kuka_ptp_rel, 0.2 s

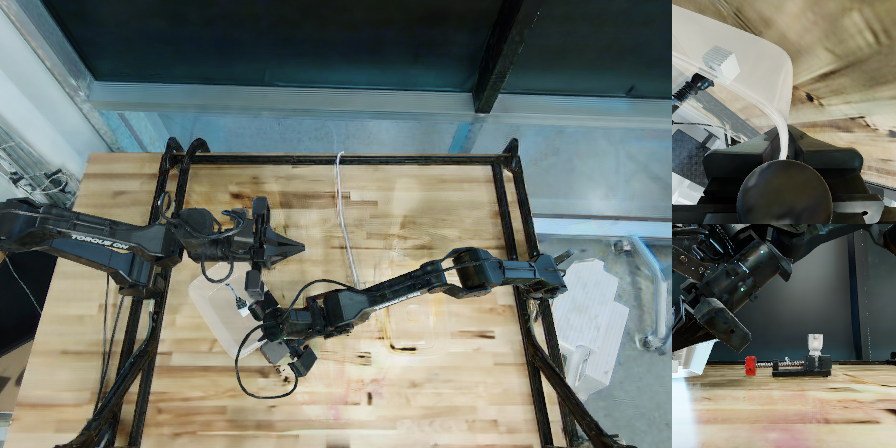R joints 13 144 116 -18 6 -38, 631 133 53, 70 7 -71, -56 68 -48, 5. Camera 480 312 1023, -1 -43 -90, -100 0 1

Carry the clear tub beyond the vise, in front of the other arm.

PTP_REL {A1 0.07, A2 0.41, A3 -0.07, A4 0.44, A5 0.06, A6 0.05}
GRIP(0.0)
